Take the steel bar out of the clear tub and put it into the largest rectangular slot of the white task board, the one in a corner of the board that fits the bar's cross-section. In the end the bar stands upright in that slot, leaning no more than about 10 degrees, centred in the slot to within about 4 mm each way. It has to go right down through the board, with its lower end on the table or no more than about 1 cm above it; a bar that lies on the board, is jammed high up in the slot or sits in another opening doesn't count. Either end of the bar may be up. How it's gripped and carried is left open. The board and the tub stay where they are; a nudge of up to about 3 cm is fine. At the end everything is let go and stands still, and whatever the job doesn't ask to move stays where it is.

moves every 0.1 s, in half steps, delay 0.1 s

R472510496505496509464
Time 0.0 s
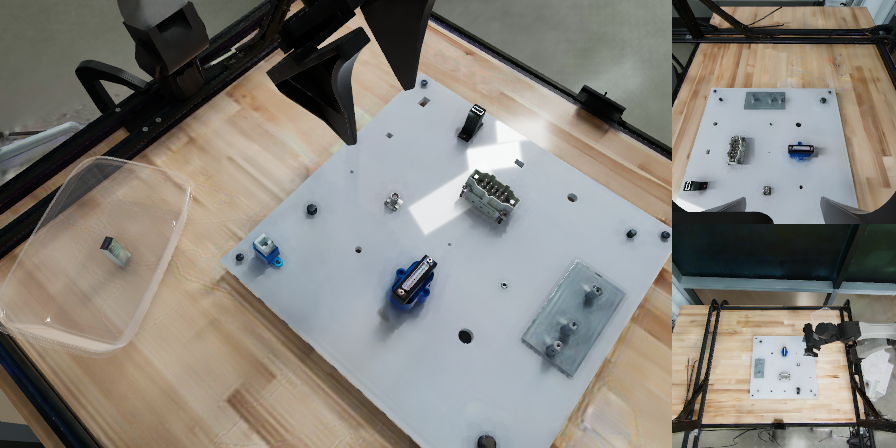C564 R510580313557567451434501425074

R444520493509492516464
R432524495511488520478
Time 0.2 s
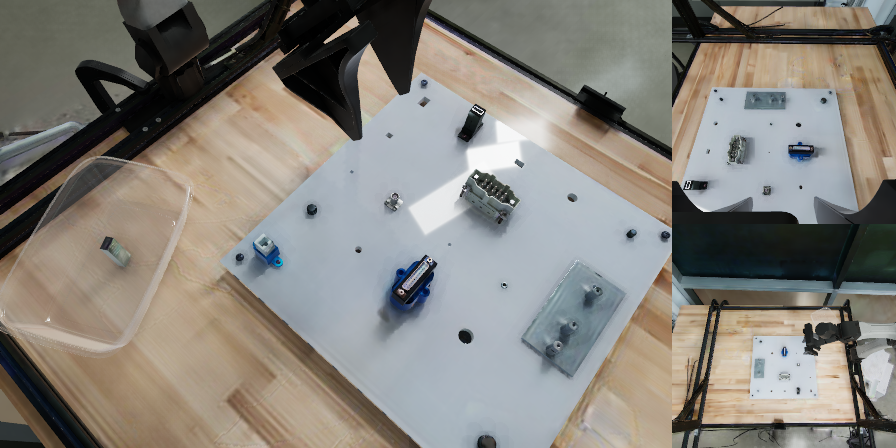C564 R509580312556567452435501424050

R421532500516484526500
R418536509519480529506
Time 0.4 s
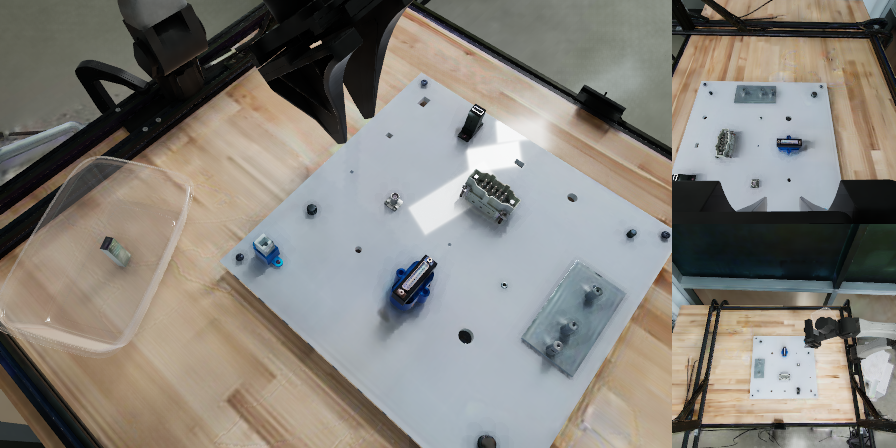C564 R504581310554570453435499424036

R411540510520478530500
R430540513519480526500
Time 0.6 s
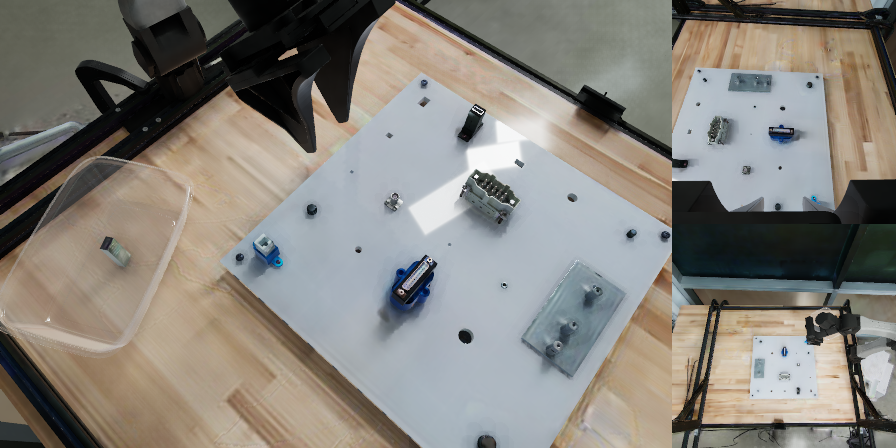C564 R497582308551573455437497423038

R432546515523478528500
R427546513523478528500
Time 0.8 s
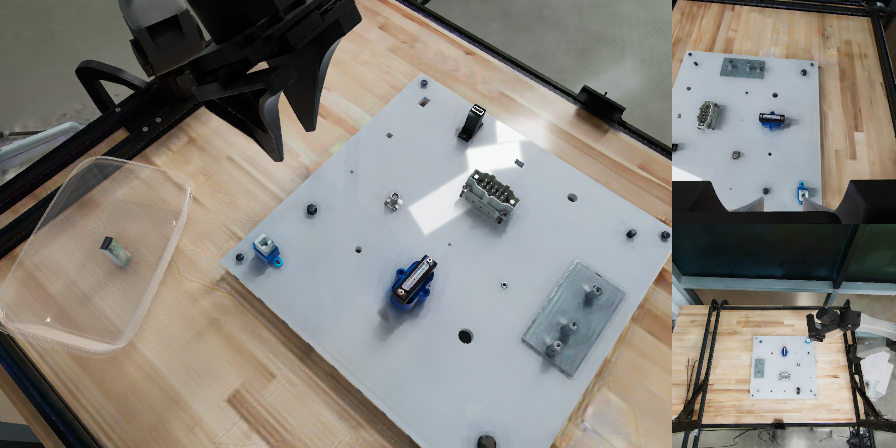C564 R491584308548578459439496421038

R415546509523478530500
R432538512520480525500
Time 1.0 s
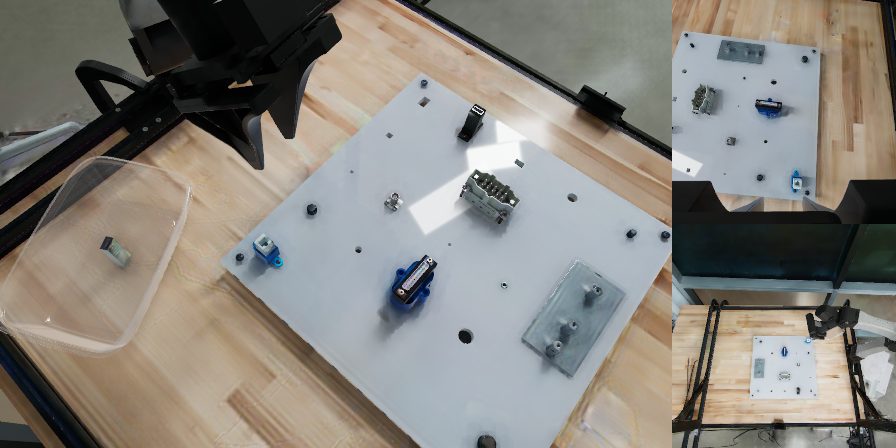C564 R486586307545582463442495419038

R434536515520478525500
R429536512522478526500
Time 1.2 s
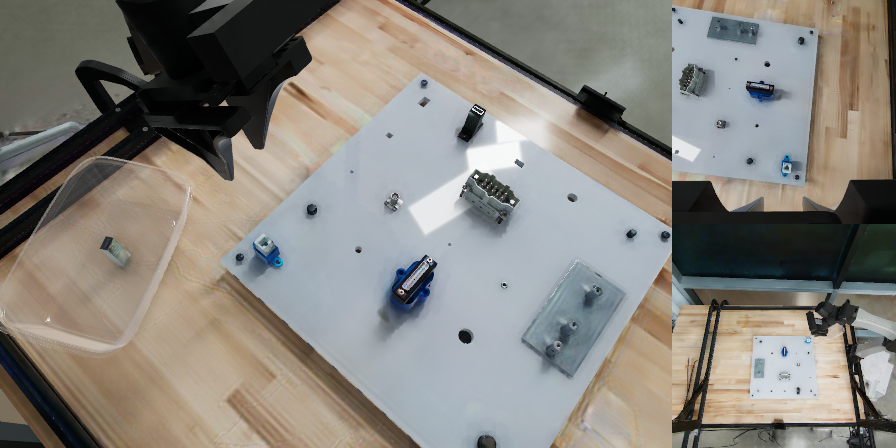C564 R480588306540585467445494417038

R413540507523480528500
R432534509522482523500
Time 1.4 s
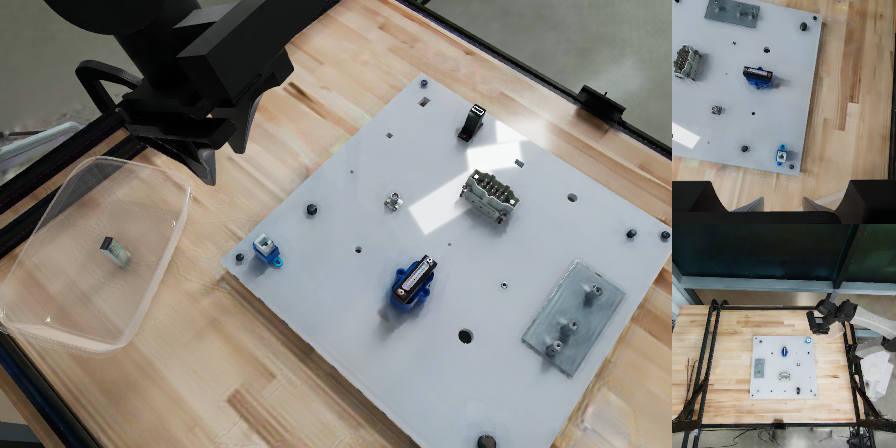C564 R475590306537588471448494415038

R432534512522480523500
R428534510520480525500
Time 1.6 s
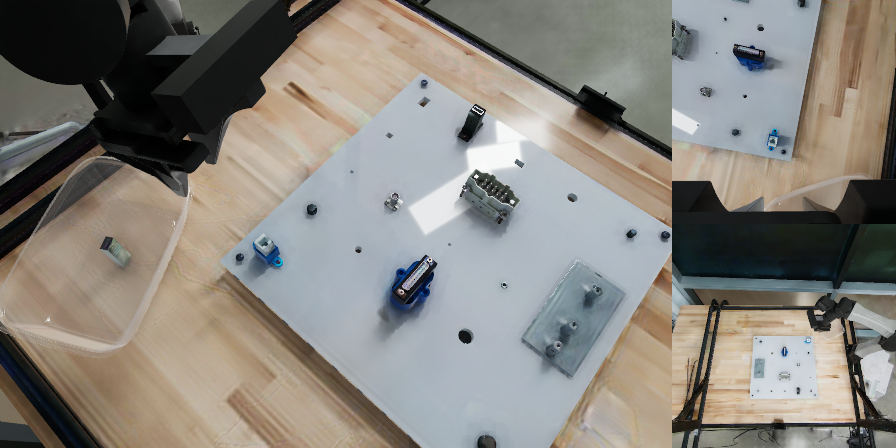C564 R469592305533591476451495413038

R412536506522480529500
R426532506519484523500
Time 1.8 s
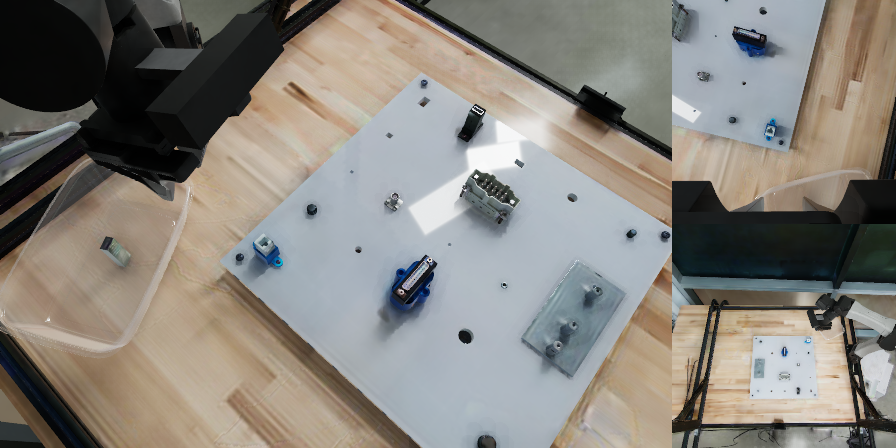C564 R465594305529593480454495411038

R428534505520482525500
R425534505519480526500
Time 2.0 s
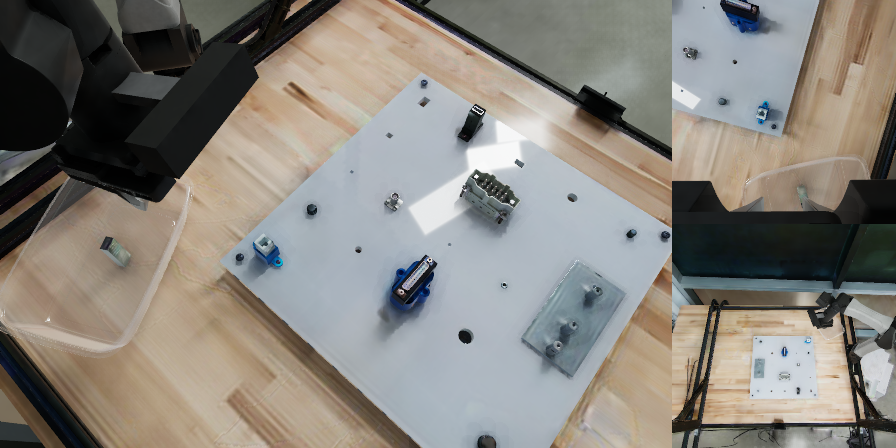C564 R459596304524596484457496410038

R415538503522482529500
R428534505519484526500
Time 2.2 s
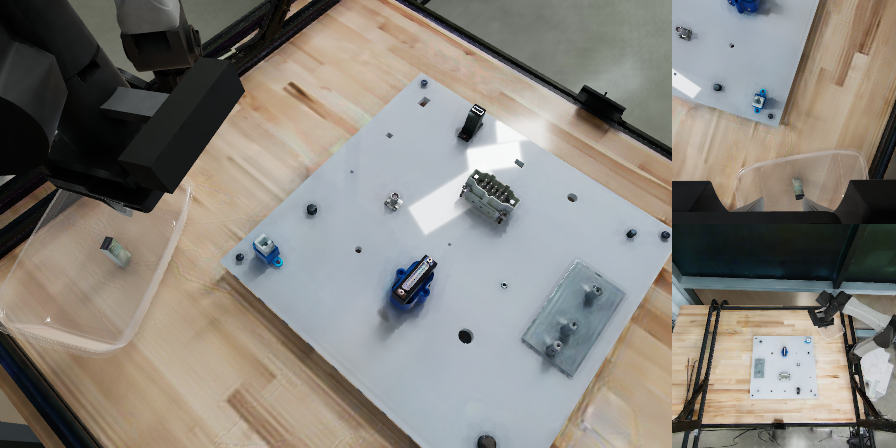C564 R454599304520597488461497408038

R438534506518486522500
R447534508516486520500
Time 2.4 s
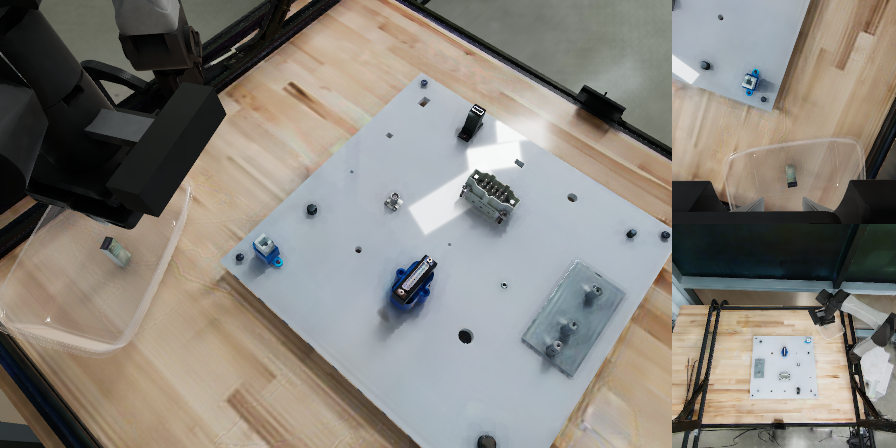C564 R449601303515598491463497407038

R452536510518488519500
R456538511518490516500
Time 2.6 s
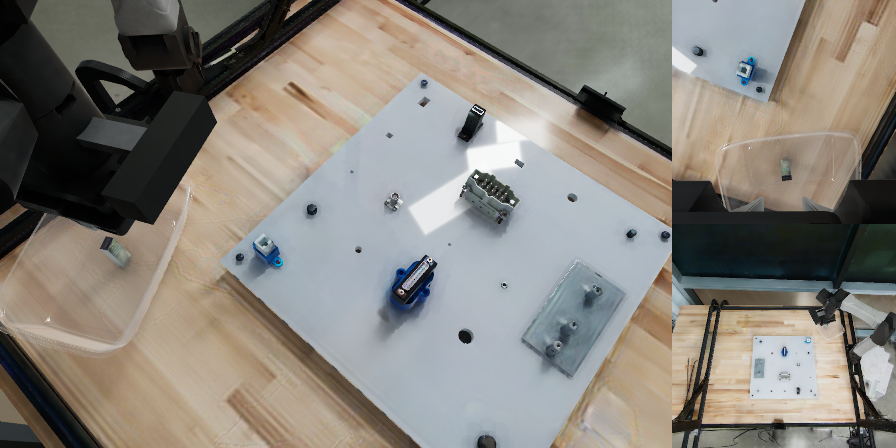C564 R445602302512599492466497406038

R463538513517492515500
R468536513515494513500
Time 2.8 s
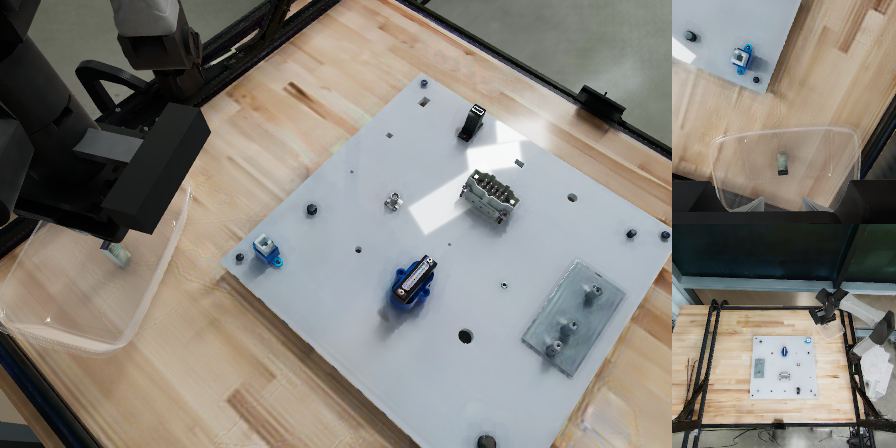C564 R442604302508600495468498405038

R473534512514494512500
R474532510514494509500
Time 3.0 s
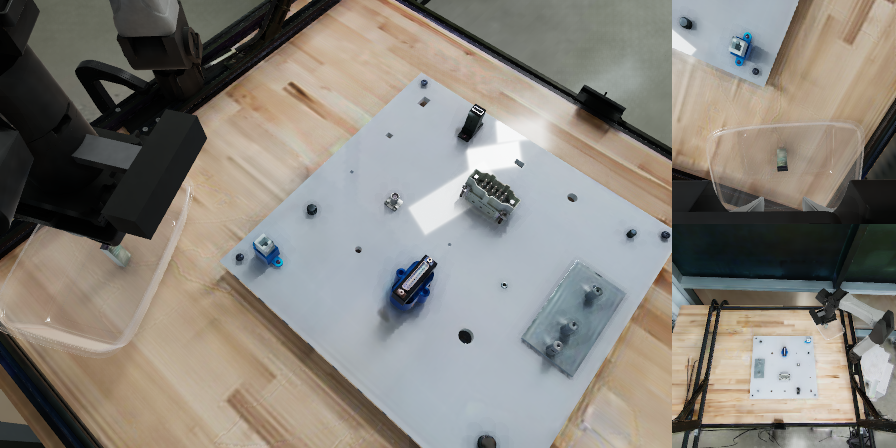C564 R441605302506600496470498405038

R474532510514496509500
R474532510514496509500
